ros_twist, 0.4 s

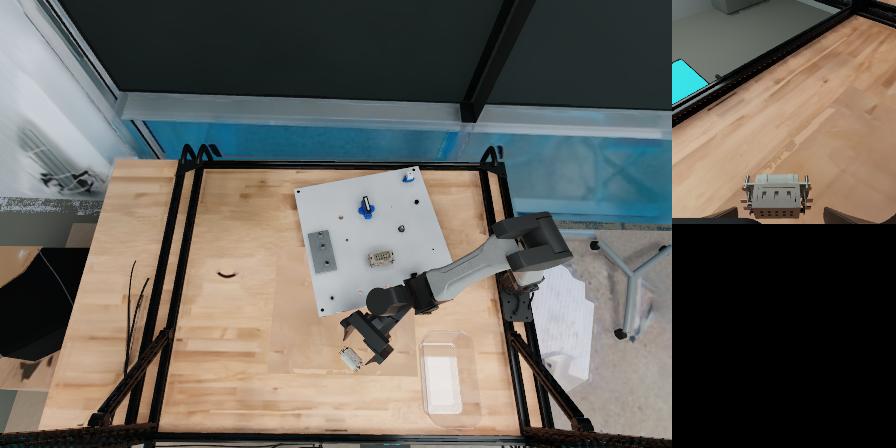R 413 178 35, 59 59 -54, 70 -71 0, 74. Camera 464 311 1047, 1 -42 -91, -100 -2 0

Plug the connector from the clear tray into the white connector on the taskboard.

twist: {linear: {x: 0.001, y: -0.001, z: 0.002}, angular: {x: 0.00, y: -0.01, z: 0.00}}
gripper: {position: 0.074}
